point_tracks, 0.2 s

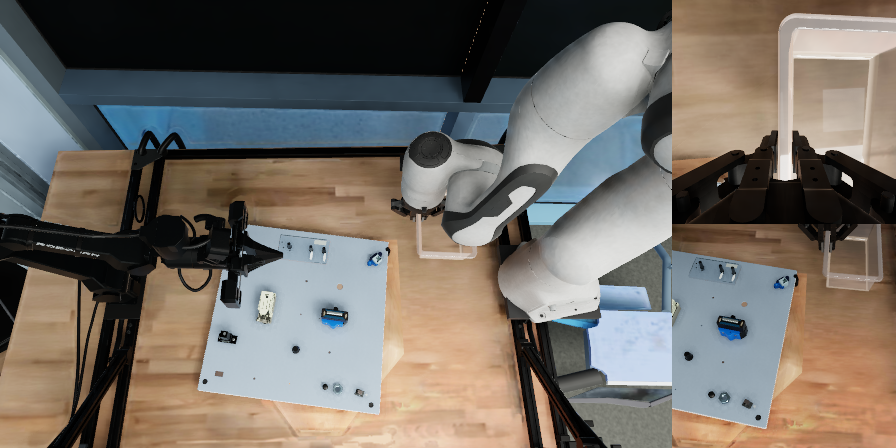R 191 -20 1098, 10 32 94, 99 0 -11, 12. Camera 1070, 1 -40 -92
0: (421.9, 196.0, 0.985)
1: (411.3, 215.4, 1.099)
2: (425.3, 215.3, 1.096)

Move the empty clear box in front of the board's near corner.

0: (420.6, 197.1, 0.991)
1: (412.6, 216.3, 1.105)
2: (421.4, 216.2, 1.103)
